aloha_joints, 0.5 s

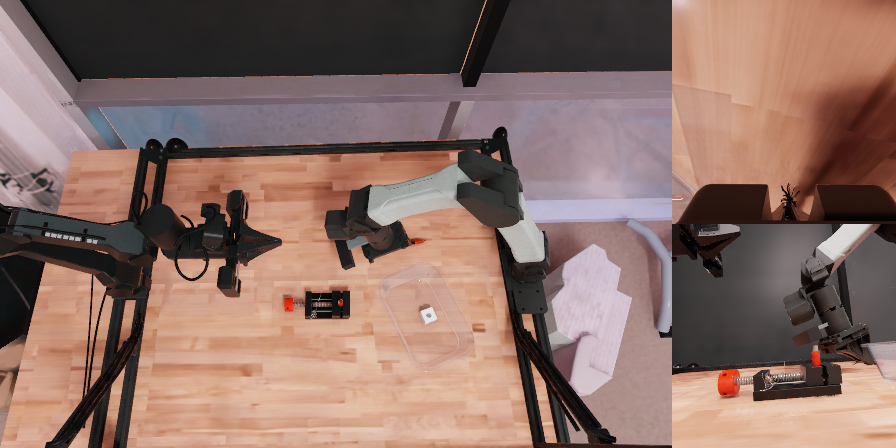R joints -9 122 82 -68 6 -21, 262 -76 23, -33 -6 -94, 22 -98 -2, 4. Camera 448 340 1055, -2 -41 -91, -100 2 1
[-0.158, 2.135, 1.427, -1.186, 0.105, -0.366, 0.06]

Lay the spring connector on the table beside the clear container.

[-0.158, 2.140, 1.443, -1.186, 0.105, -0.358, 0.30]
